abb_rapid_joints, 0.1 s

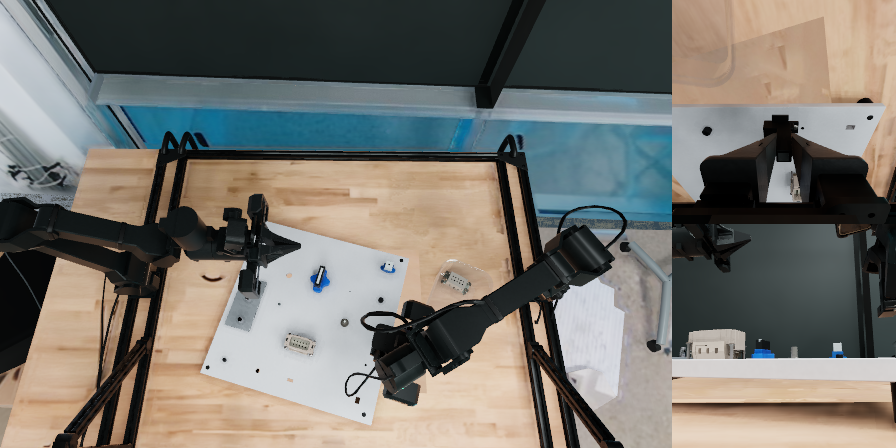R joints 31 105 82 -57 10 45, 338 169 106, 25 -7 -97, 26 97 -1, 13. Camera 459 307 1029, 1 -42 -91, -100 -2 0
MoveAbsJ [31.1,104.9,82.3,-57.4,10.4,45.3], vmax, fine, tool0;
g_MoveTo 13.1;

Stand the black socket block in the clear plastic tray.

MoveAbsJ [31.9,92.6,67.7,-55.8,11.3,49.8], vmax, fine, tool0;
g_MoveTo 0.0;
